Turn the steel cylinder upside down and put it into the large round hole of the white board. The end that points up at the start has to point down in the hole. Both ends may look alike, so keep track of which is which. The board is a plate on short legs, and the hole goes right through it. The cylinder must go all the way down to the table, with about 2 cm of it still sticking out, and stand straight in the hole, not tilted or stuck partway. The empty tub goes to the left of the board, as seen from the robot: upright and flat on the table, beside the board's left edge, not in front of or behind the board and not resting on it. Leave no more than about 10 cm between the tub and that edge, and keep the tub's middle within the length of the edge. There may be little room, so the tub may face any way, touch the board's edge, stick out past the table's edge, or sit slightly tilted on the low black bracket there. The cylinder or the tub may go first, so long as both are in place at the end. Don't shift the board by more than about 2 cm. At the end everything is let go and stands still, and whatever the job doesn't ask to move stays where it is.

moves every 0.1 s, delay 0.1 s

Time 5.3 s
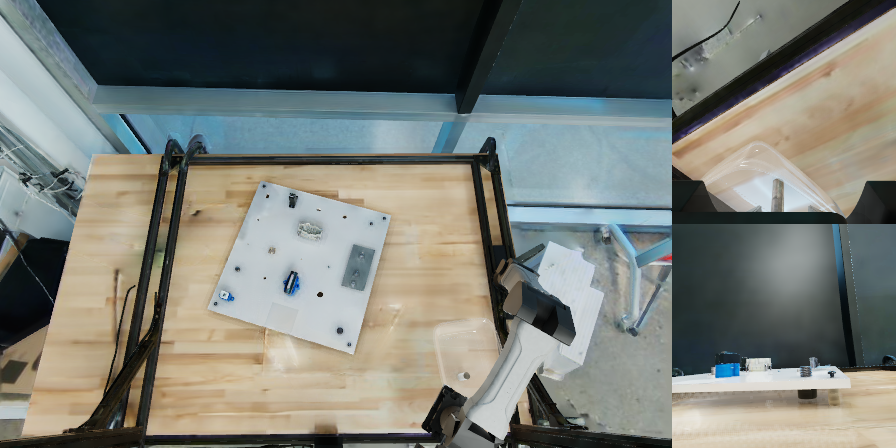C566 R574752262511598519415499553041

R503488507492501504500
R502491505492501504500
R505494510495501503500
R504494509495501503500
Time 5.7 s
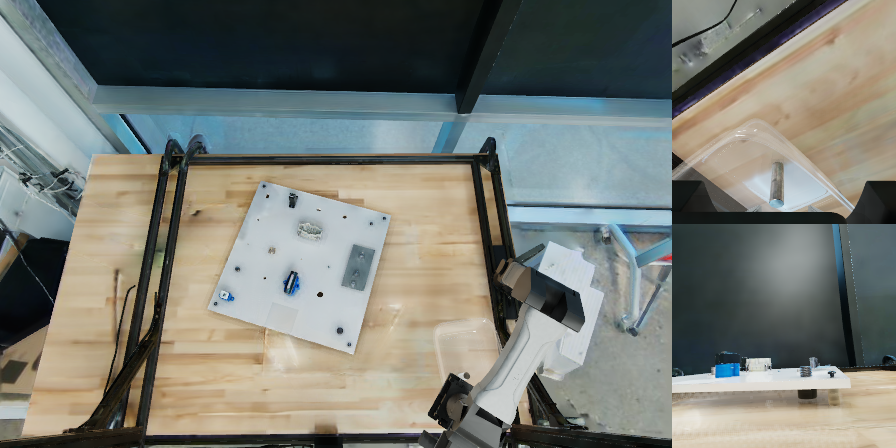C566 R577751267510598518415499553041

R502494506495501503500
R501493505495501503500
R501493504495501503500
R502494505495501503500
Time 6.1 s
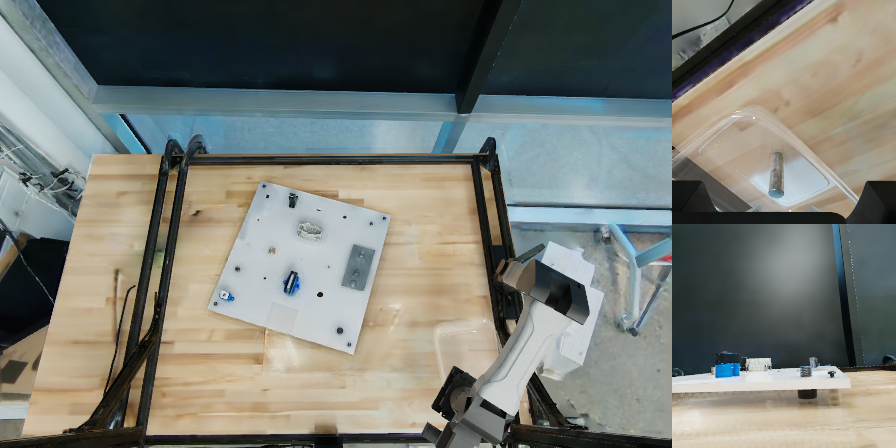C566 R579751270510598518415499553041

R501494505495501503500
R500494503495501503500
R498494500495501503500
R498494498495501502500
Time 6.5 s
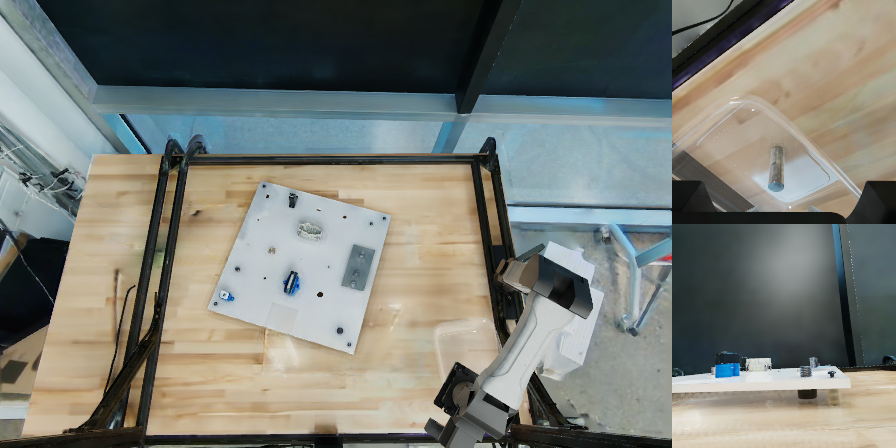C566 R580750272510598518415499553041

R498495498496501502500
R498494499496501502500
R498494499496501502500
R498495499496501502500
R499497499
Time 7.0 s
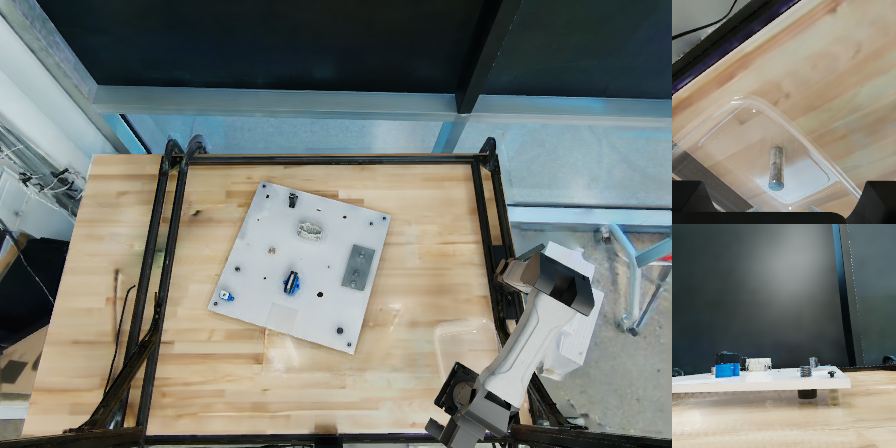C566 R580749272508598515415499553041

hold
hold
hold
hold
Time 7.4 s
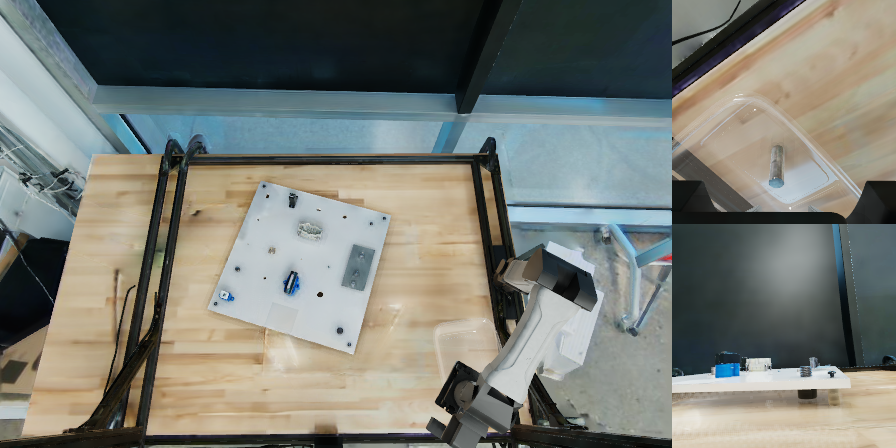C566 R580749272507599514415499553041

hold
R503510499503499498493
R505518498505498497493
R506522498506497497500
R505526498506497497500
R505523498506498497500
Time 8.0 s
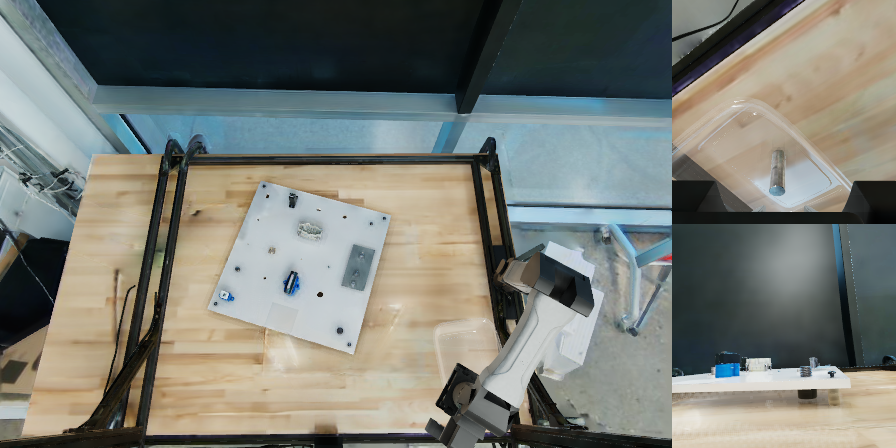C566 R580752271509598516415499552033

R503520498505498498500
R502515498503499498500
R502514499503499499500
R502513499503499498500
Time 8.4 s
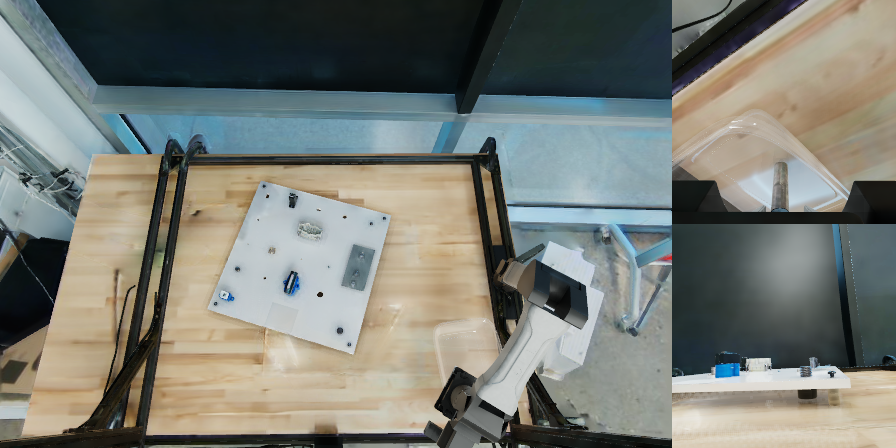C566 R581756271510598518414499552033

R502515500504499498500
R502517500505499498500
R503515500504499498500
R503512500503499498500
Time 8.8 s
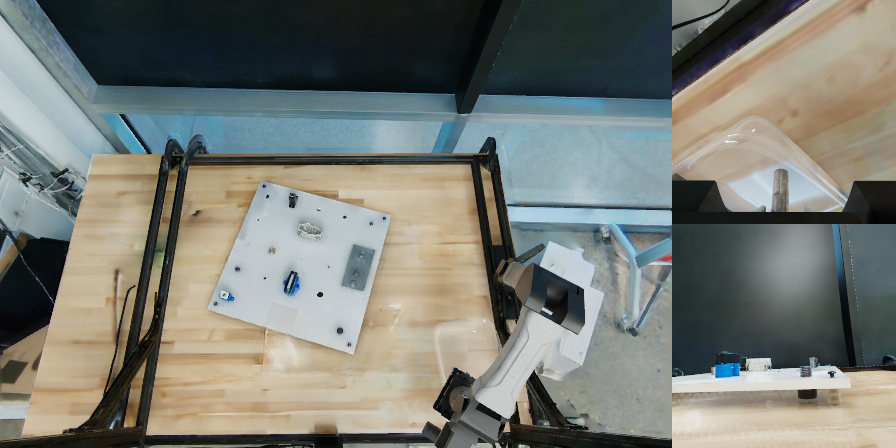C566 R581759271511597520414499552033

R502509500503499499500
R502507500503499499500
R502507500503499499500
R502507500503499499500
R502506500
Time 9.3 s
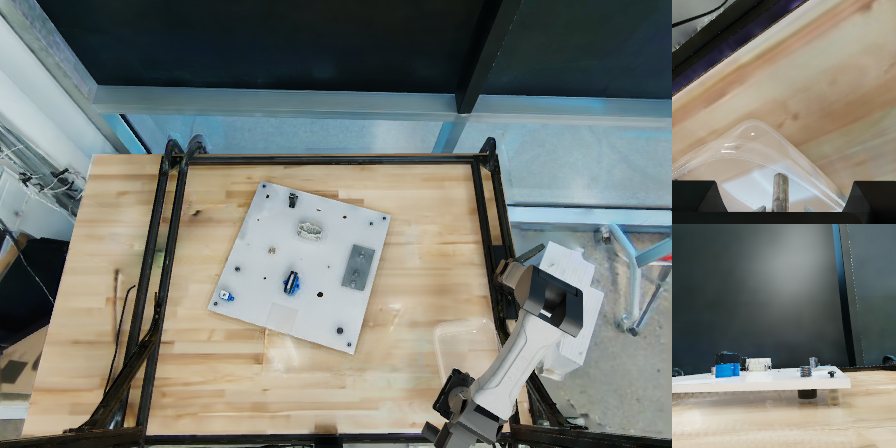C566 R581760271512597521414499552033

R502505500
R501502499
hold
hold
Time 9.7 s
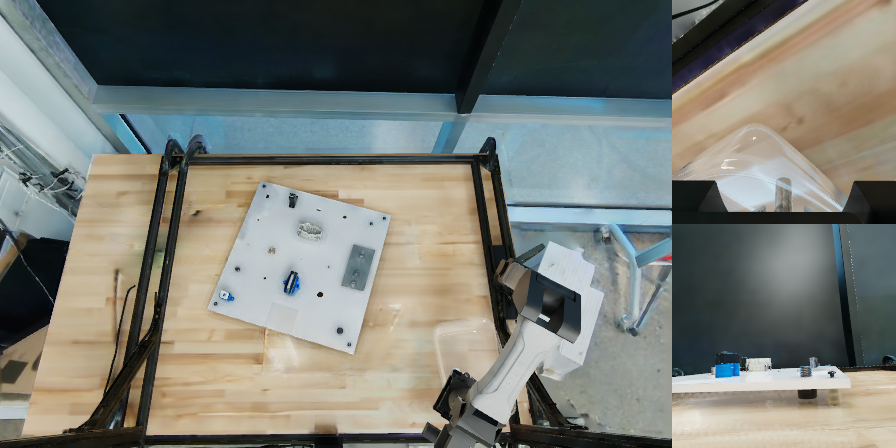C566 R582762271513596523414499551033

hold
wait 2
R499499499499500500467
R499499500500500500467
R500499500500500500480
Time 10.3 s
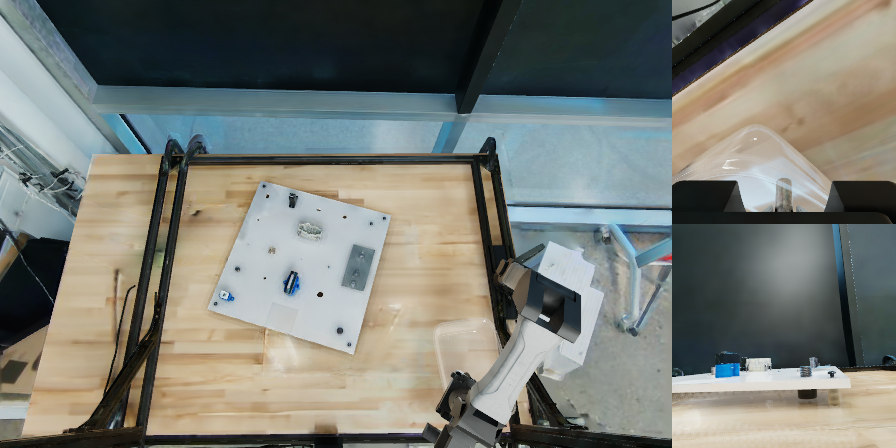C566 R582762271513597523414500551016

R500500500500500500487
R500500500500500500488
R500500500500500500487
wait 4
R498477501493500504490
R496455502486500507490
R494433503480501511490
R494421506477501513490
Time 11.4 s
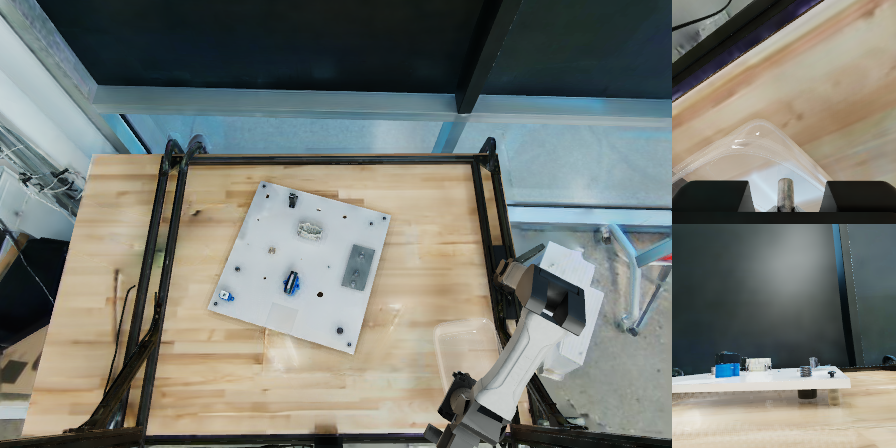C566 R581756269509598516414500551013

R491433513479501512490
R487449515481502511490
R482468518481502511490
R479480519480502512490
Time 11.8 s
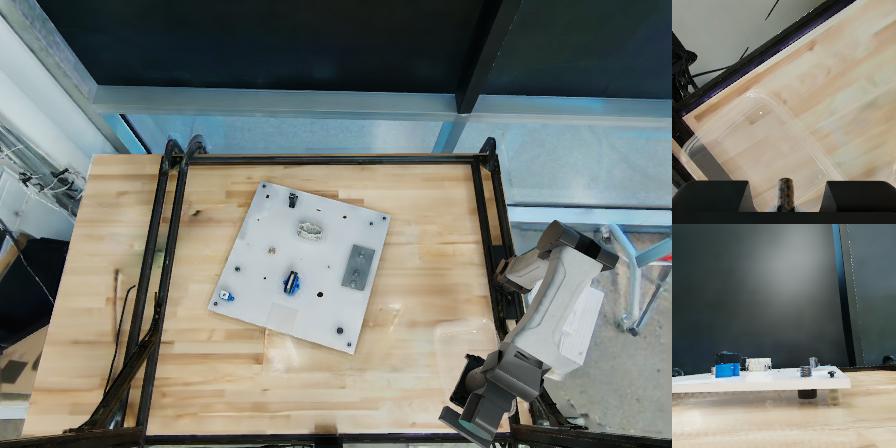C566 R578735271494599492415499553013

R477490519479502513490
R474494515477501514490
R471496511476500515490
R469497509475500517490
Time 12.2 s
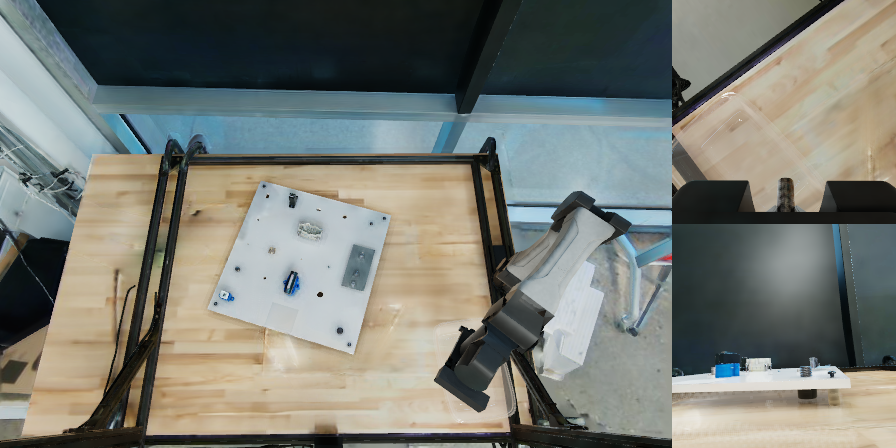C566 R572732280482595475419500559013

R468497507474499518490
R468496506474499519490
R467495506474498520490
R466495505474498521490
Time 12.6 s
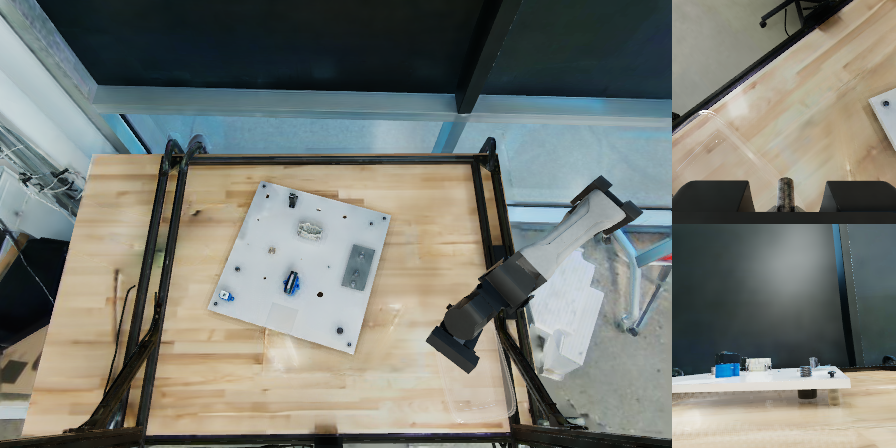C566 R564733287467584458423501563013

R466498505475498521490
R466501505475498522490
R467508504477497522490
R469514504478497523490
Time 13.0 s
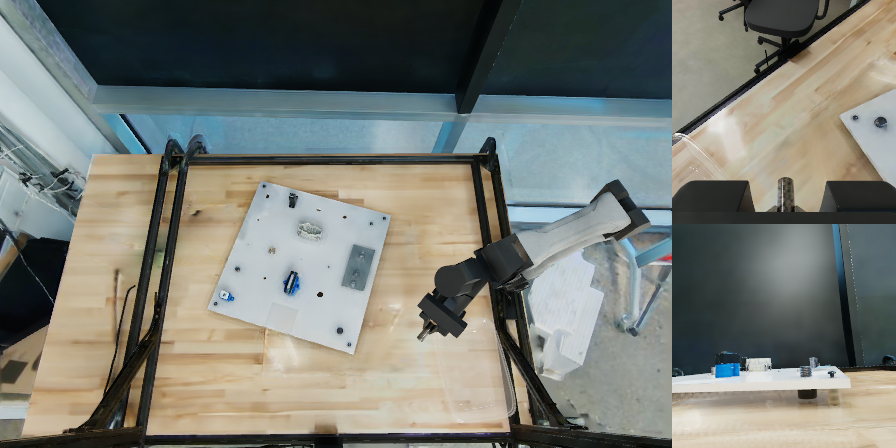C566 R556738293453568444426504567013

R475507499483495520490
R479509497487495518490
R479511495490495517490
R483514497492496515490
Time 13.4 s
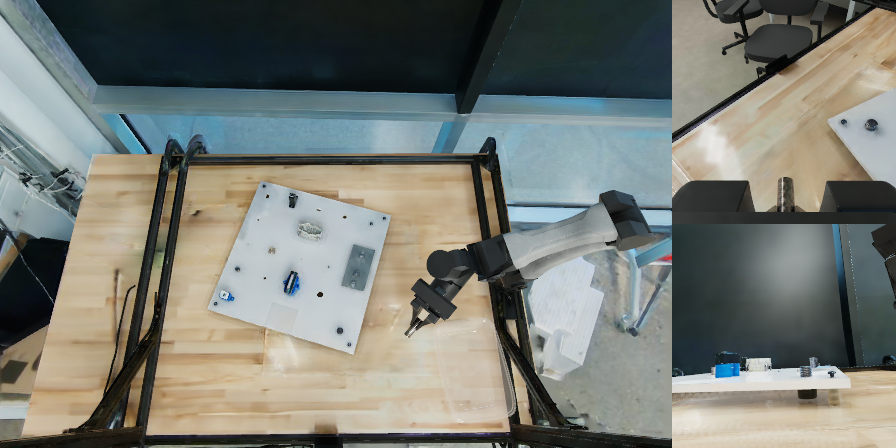C566 R550747296446555436427506568013

R487522500494497512490
R486518499495497512490
R485516500496498513490
R487507500497498512490
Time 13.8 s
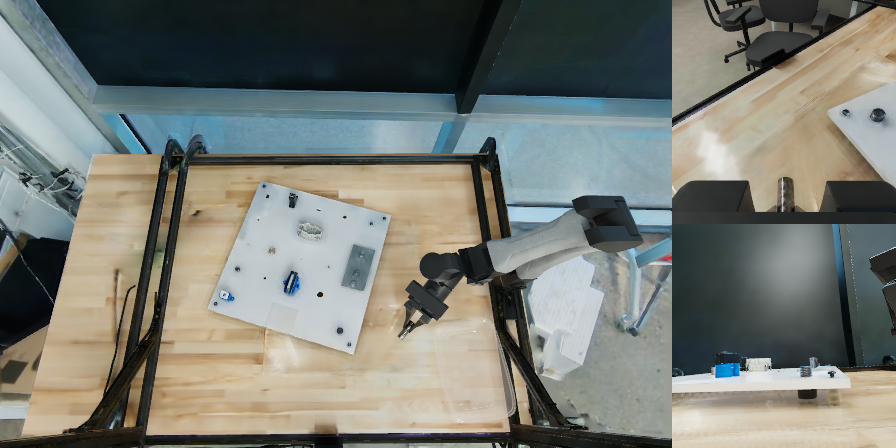C566 R549758296445551434426507567013

R489501499497498512490
R489499499497498512490
R492498500497498510490
R496502501498499507490
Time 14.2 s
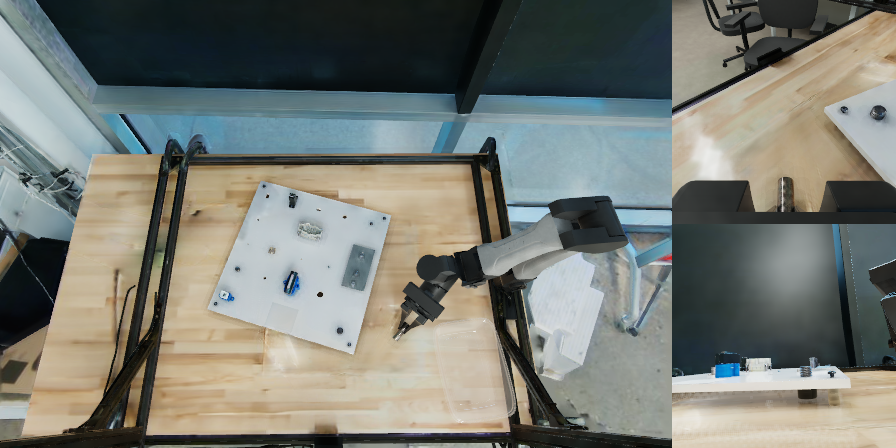C566 R546762296443547433425505567013

R497501500498499507490
R498502499499498507490
R500501500499498506490
R499500500499498506490
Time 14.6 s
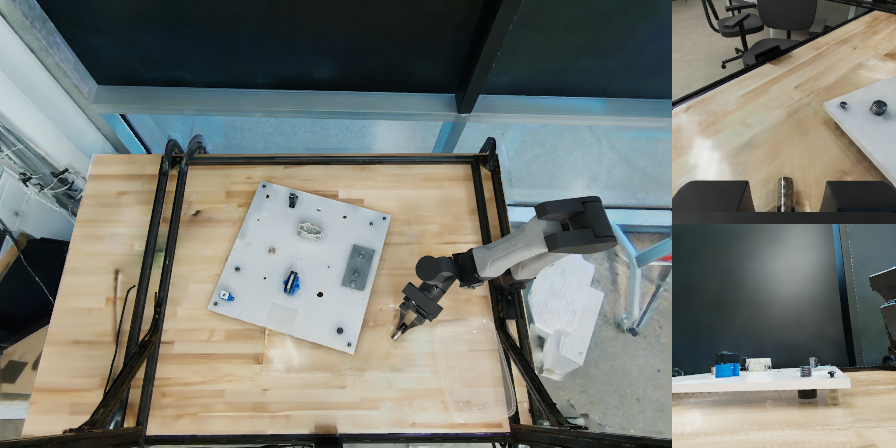C566 R546765296442546433426504567013

R499501499499498506490
R499503500499499505490
R501504500499499504490
R503504501
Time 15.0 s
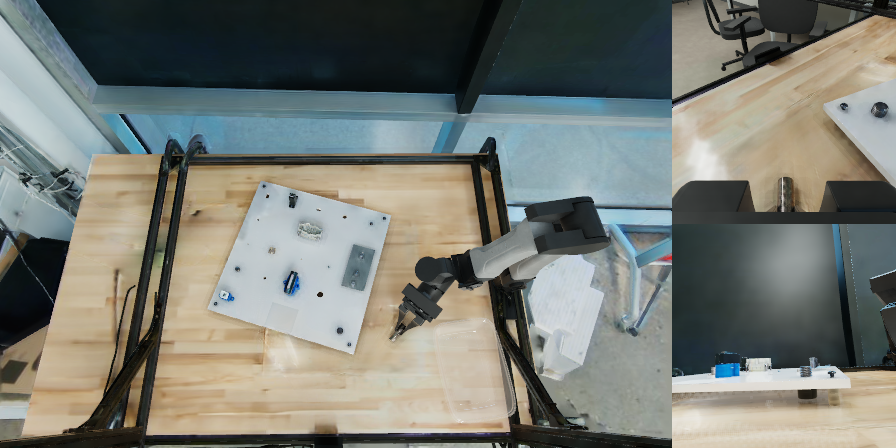C566 R545766296441544432425502566013

R504504502
R506503502
R506503502
R506503502
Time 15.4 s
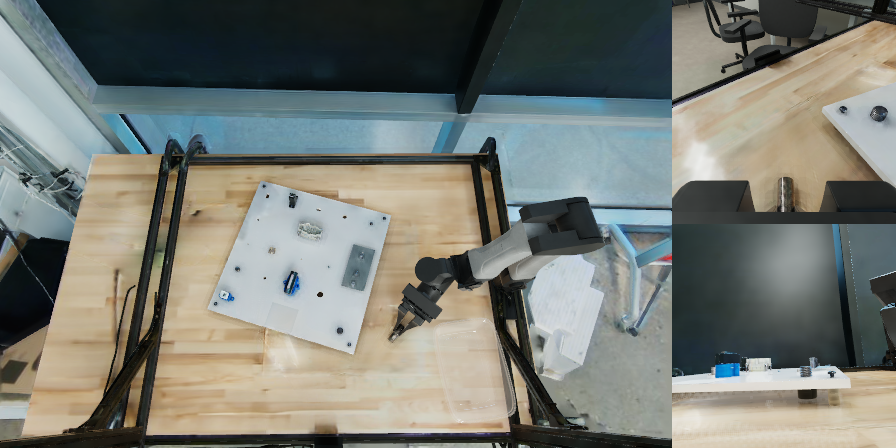C566 R544766296441543431425501566013

R506503502
R506503502
R505503502
R504503502
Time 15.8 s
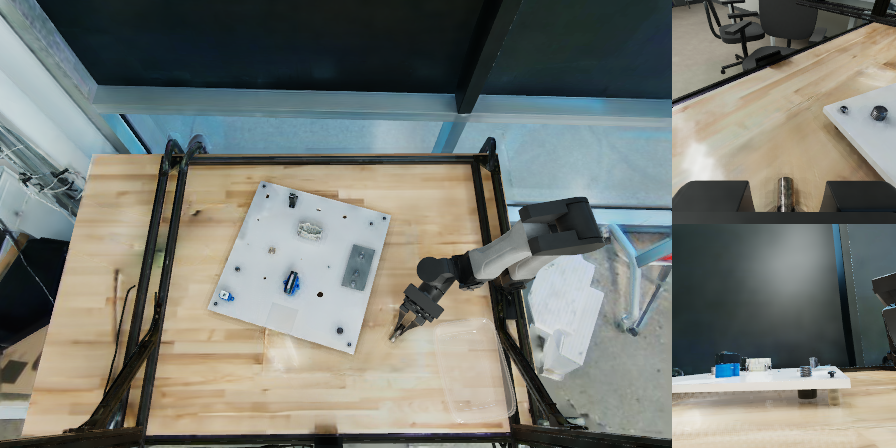C566 R544766296441542431425500566013

R503503502
R503503501
R503503501
R503503501
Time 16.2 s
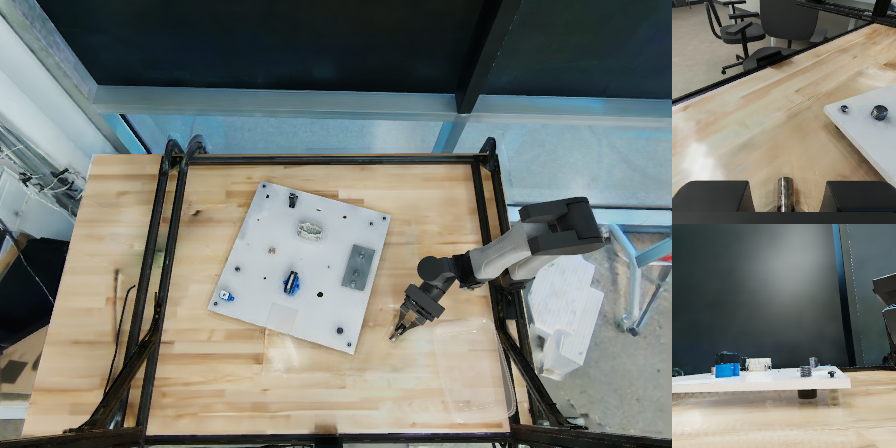C566 R545766296441541431424500565013

R502503501
R502503501
R502503501
R501502501
R501502501
R501502501
R501502500
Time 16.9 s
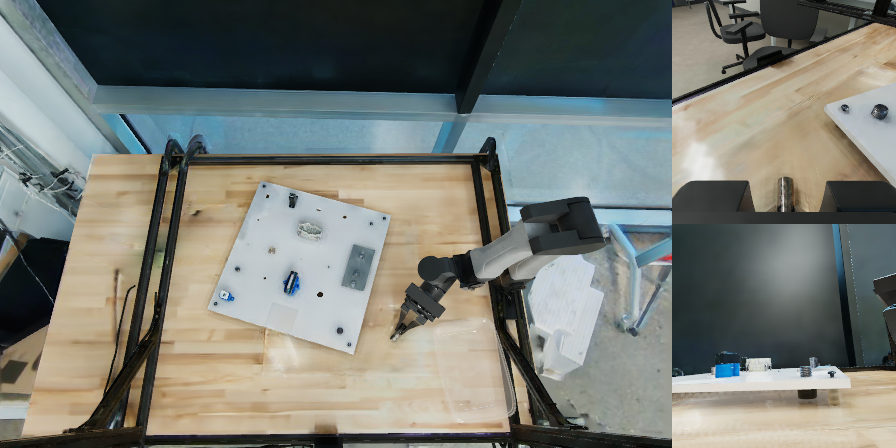C566 R545766296441542431424500565013

R501502500
R501502500
R501502500
R501502500
R501501500500500499521
R501500500500500499521
R500497500506500494520
R496491501513501492500
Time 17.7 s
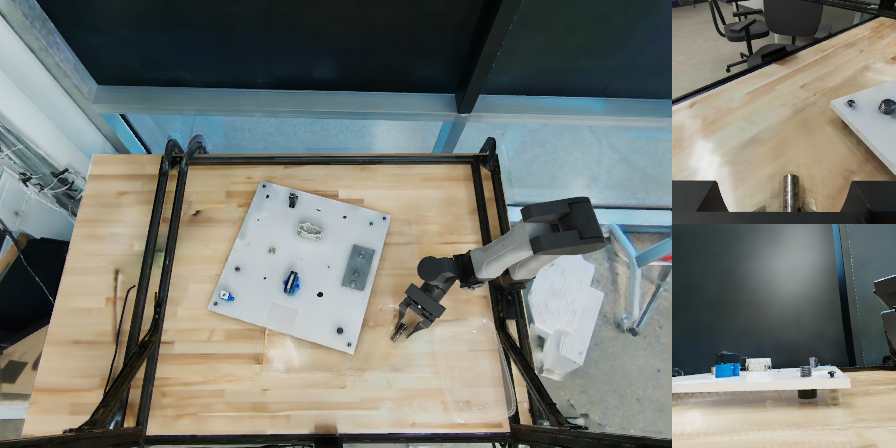C566 R547767296443543430423503564033

R494491502519502489500
R494490501520500488500
R494493502521500488500
R495495503521500487500
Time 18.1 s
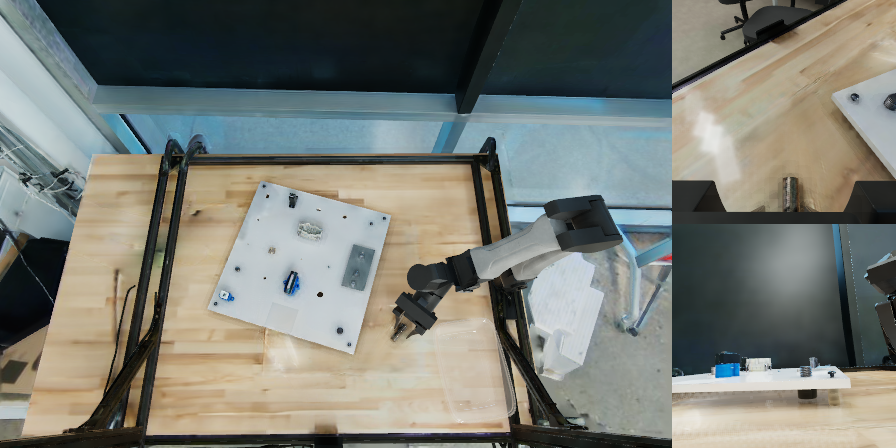C566 R546765296451562439424504565034

R495497502521500488500
R494498501521500488500
R493498501521500489500
R490496500520500489500
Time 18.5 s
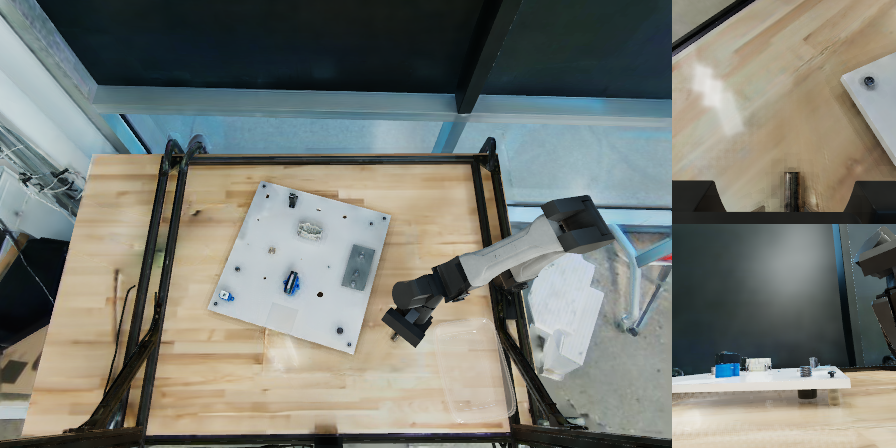C566 R548765296466582455425505565034

R488494499520500490500
R487494497519500491500
R488494496519500491500
R489495496518500491500
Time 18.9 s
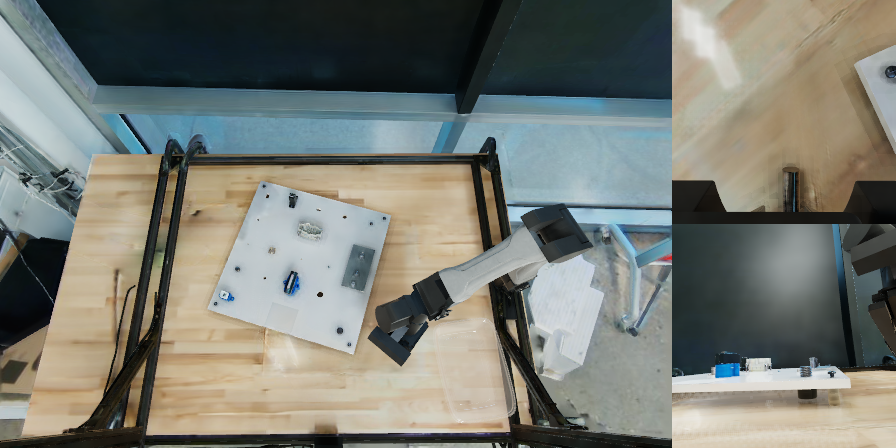C566 R548765297482595474424503565034

R488495496518501491500
R488496495517501491500
R488496494517501491500
R488497493517501491500
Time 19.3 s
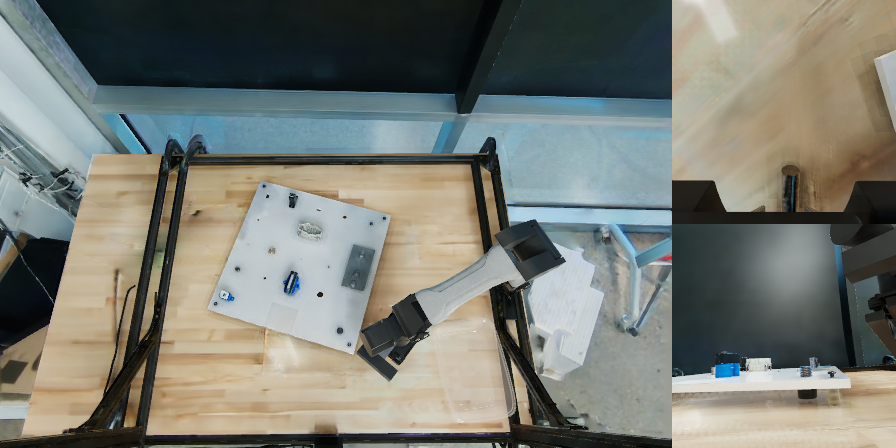C566 R547765297500600495424503565034

R489498492517501491500
R489499492517500491500
R489499492517500491500
R490499493517500490500
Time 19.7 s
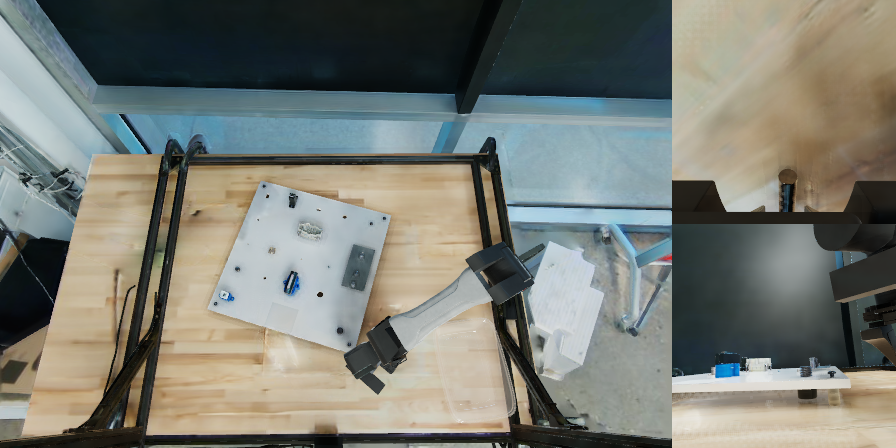C566 R546764297517597515424503565034

R491501493511501495500
R492502493505501500500
R493502493500501504500
R489504489498500506500
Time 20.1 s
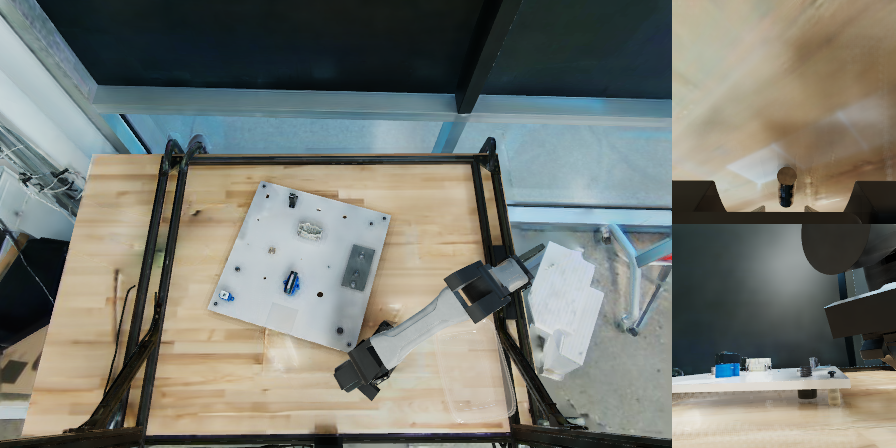C566 R547763298529591530424503565034

R485508486496500508500
R483509485495500509500
R484510486494500509500
R486511488495500508500
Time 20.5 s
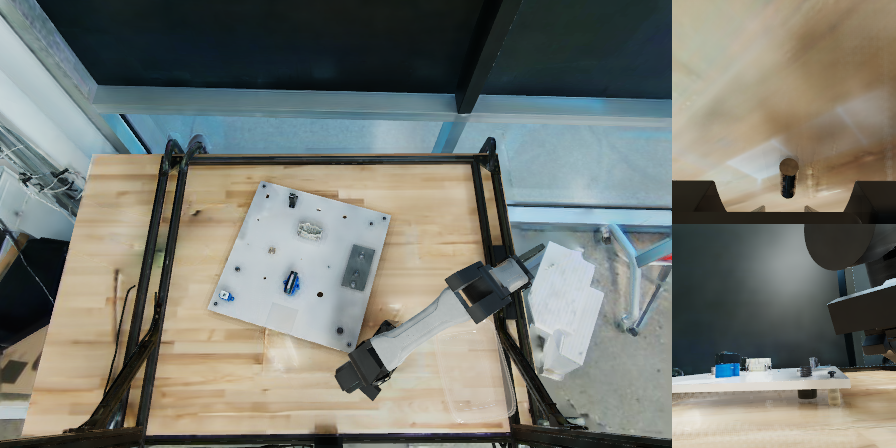C566 R547761298529591531424502565034

R488510491496500506500
R491507493497500504500
R494504496498500502500
R497502498
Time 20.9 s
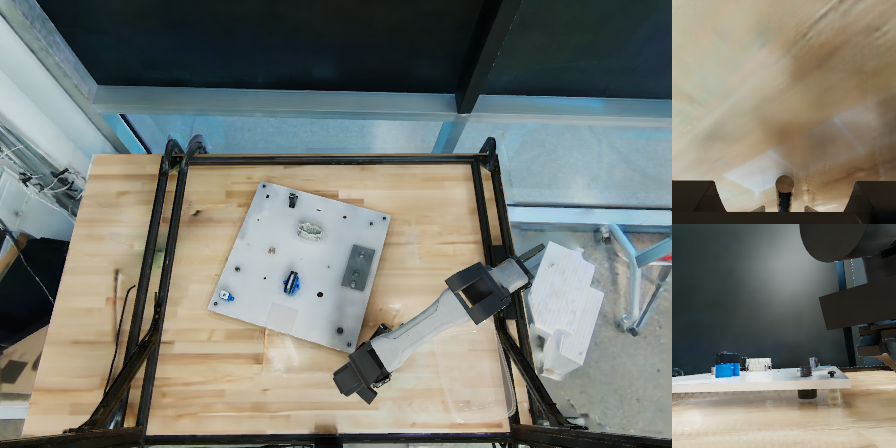C566 R544764296524593528424500565034

hold
hold
hold
R502499501
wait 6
R501503500
R501506500
R501508499
R501511499
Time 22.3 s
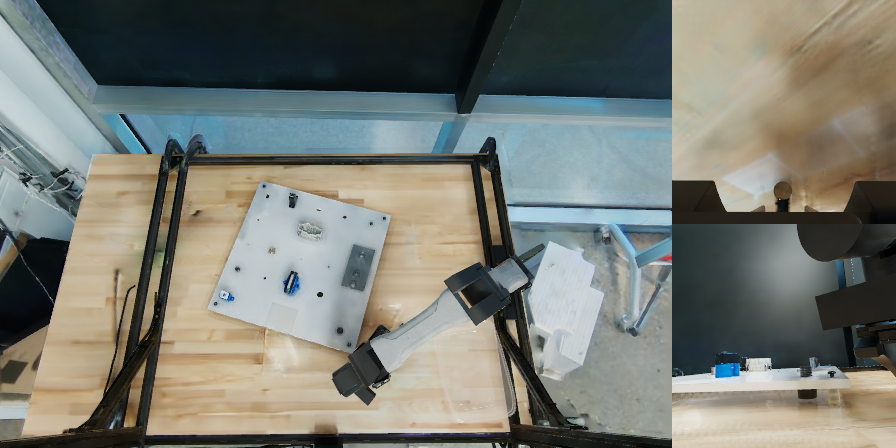C566 R544765295523593527424500565034

R500513498
R500514498
R500512498
R501509499
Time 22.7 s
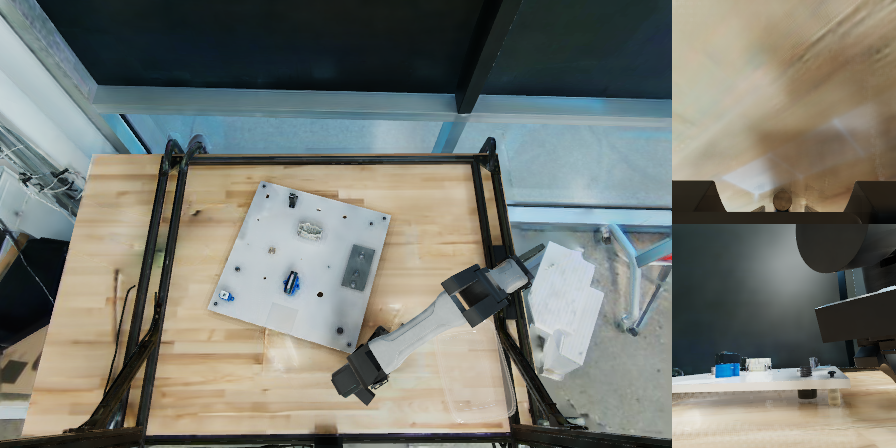C566 R544767295523593528424500565034

R501507499
R502506499
R502506499
R502506499
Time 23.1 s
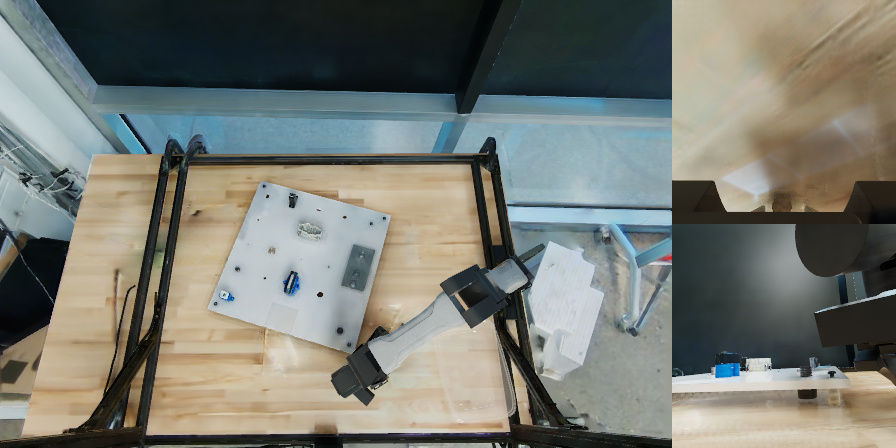C566 R543767295523593527424500565034

R502505499
R501503499
R500502499
R500502499
R500502499
R500502499
R500502499
R500502499
R500502499
R500502499
R500502499
R500502499
R501502499500500500466
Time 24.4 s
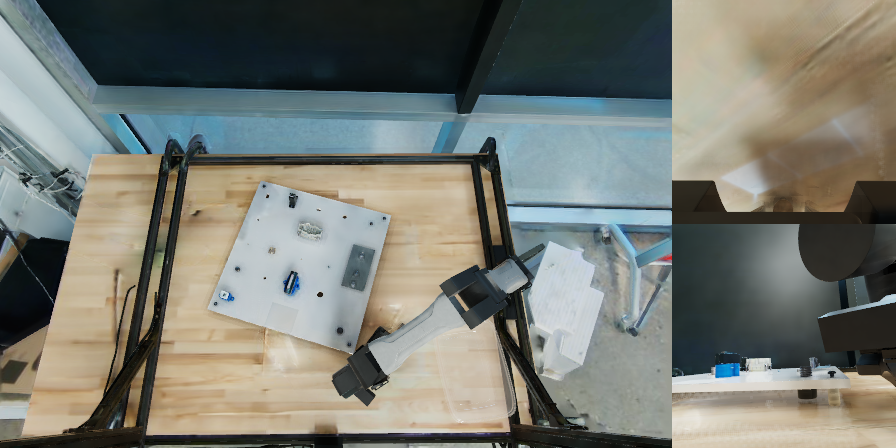C566 R544768295523593528424499565034

R501502499500500500466
R501501500499500500479
R500501500499501500487
R500501500499501500487
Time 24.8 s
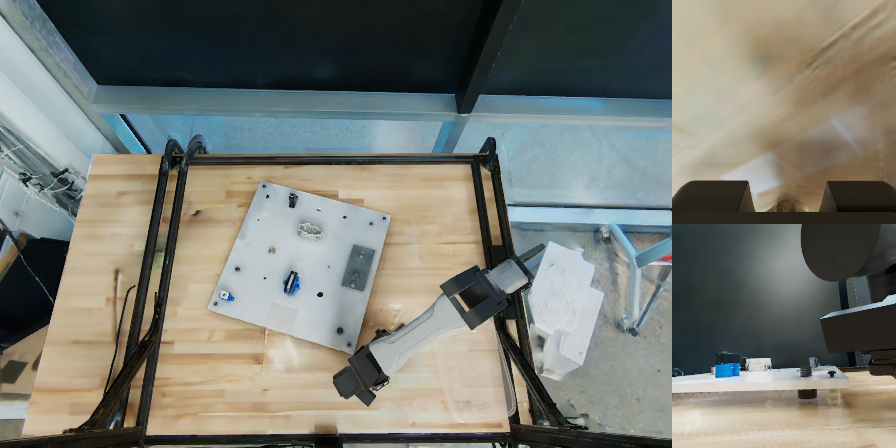C566 R544768295523593529424499565013

R500501500499501500487
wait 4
R499489500496501502490
R498477500493501505490
R493460502489504509490
R486445503485507512490
R476427508483510517490
R472418513483512519490
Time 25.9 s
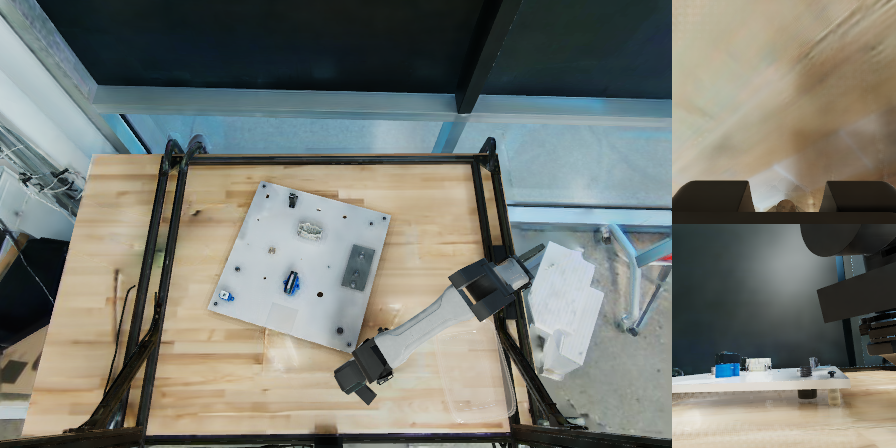C566 R543763294520596518427502568013

R478433512488508515490
R480442513490509514490
R481450516491510513490
R476454520490514514490
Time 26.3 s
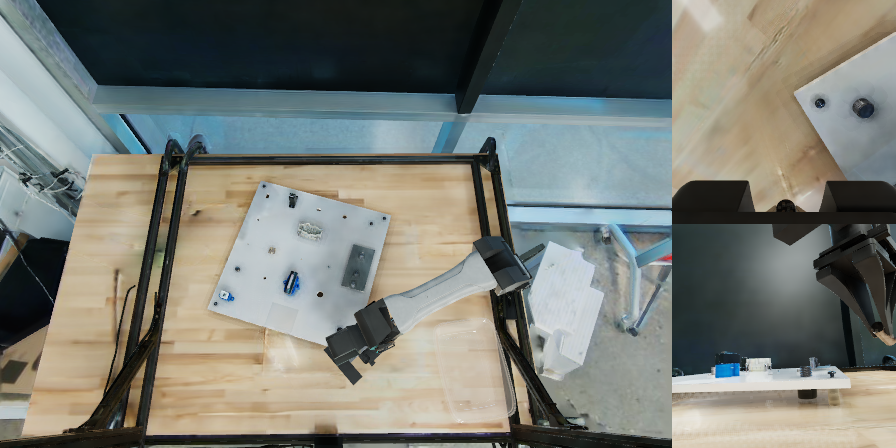C566 R535749296505600503434501575013

R468452524489517518490
R462456525489519521490
R459460522490520522490
R457467520491520522490
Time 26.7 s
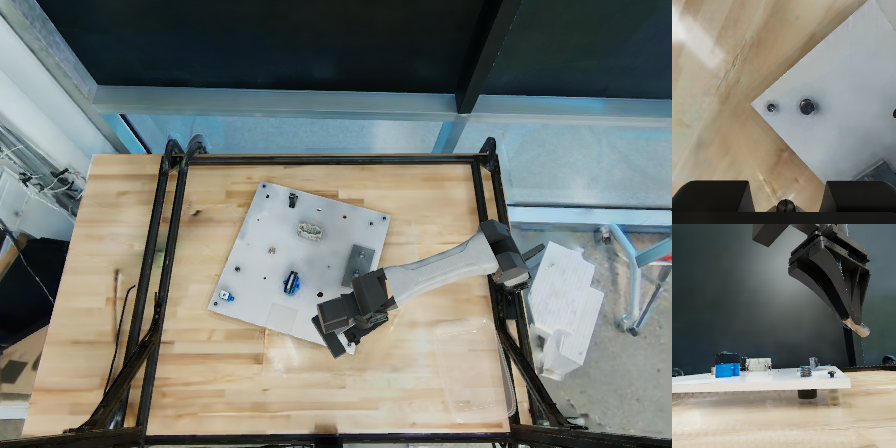C566 R526744303494600494448502585013

R455471520492520523490
R453473522493521524490
R454475524494521524490
R456478525495522523490
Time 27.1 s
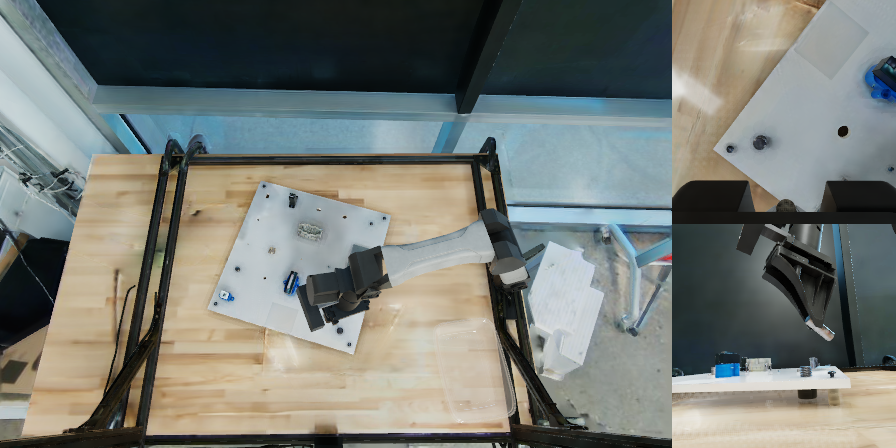C566 R513744308476597490466502594013

R456478525496522524490
R456478525498523525490
R457476524499522525490
R466472521501518521490
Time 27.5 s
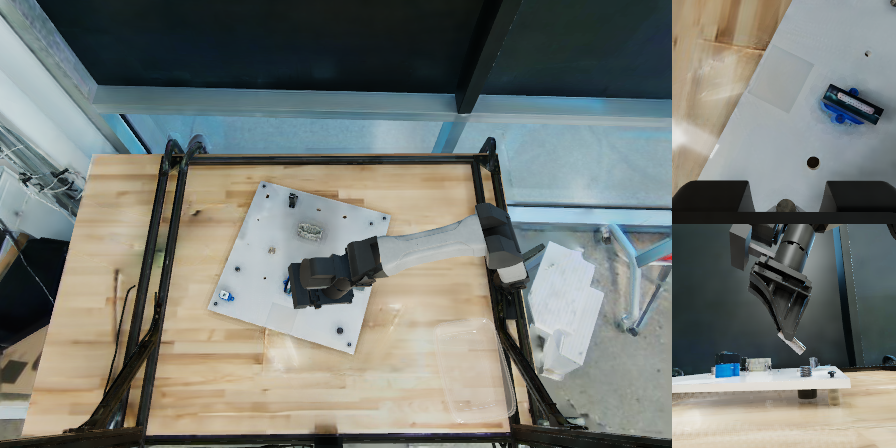C566 R503748313460591491484503599013

R470473520501517521490
R475476519502516521490
R480480519502516520490
R483475518503513517490
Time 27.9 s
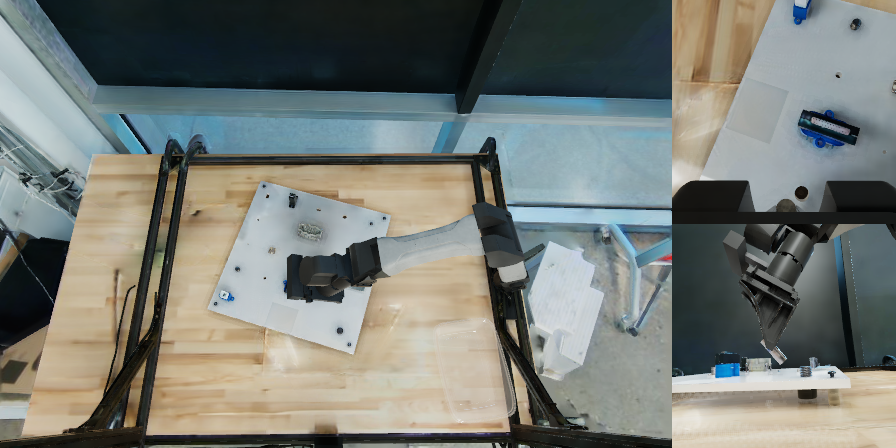C566 R496752315448586496497502600013

R483470515503511516490
R483467513503508516490
R488471513503507514490
R491474513503507512490
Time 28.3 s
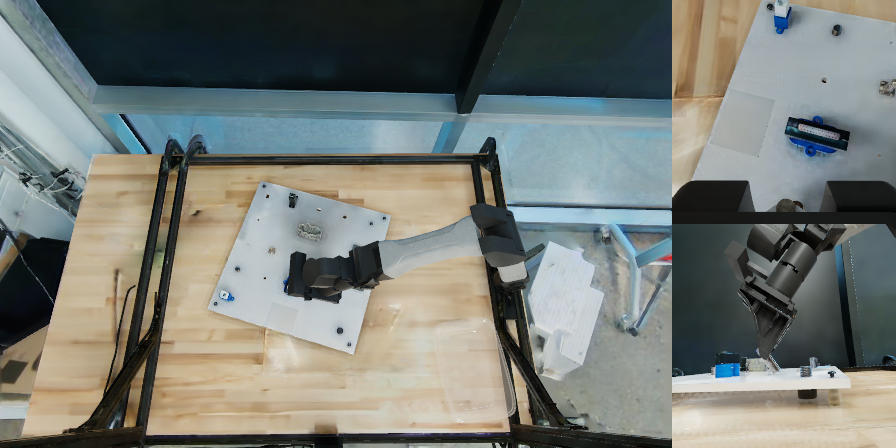C566 R493754317442581501503502600013

R492476513503507511490
R492479513503506511490
R491479512503506510490
R491478512503505509490
